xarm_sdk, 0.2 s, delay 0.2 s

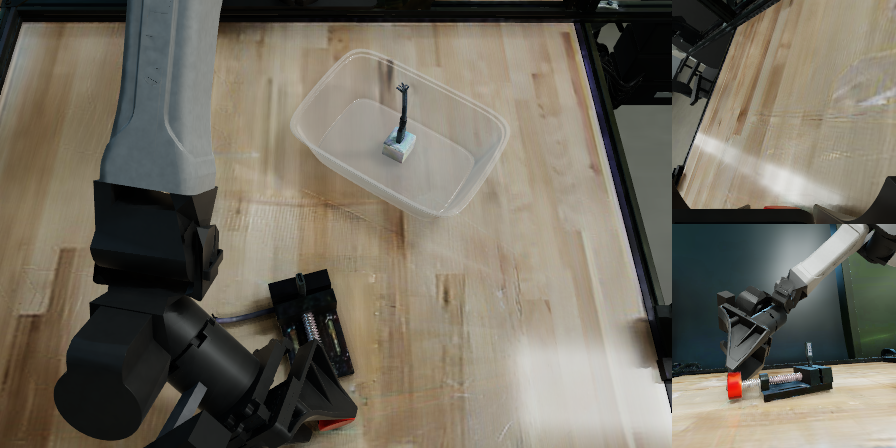R 538 34 33, 52 67 -53, 26 -71 -65, 54. Camera 628 43 584, -45 0 -89, 0 100 0
arm.set_servo_cartesian([538.2, 34.5, 32.6, -128.8, -32.9, -14.1])
arm.set_gripper_position(616)

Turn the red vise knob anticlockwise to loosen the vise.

arm.set_servo_cartesian([532.8, 31.7, 44.5, -156.3, -42.5, 1.4])
arm.set_gripper_position(622)
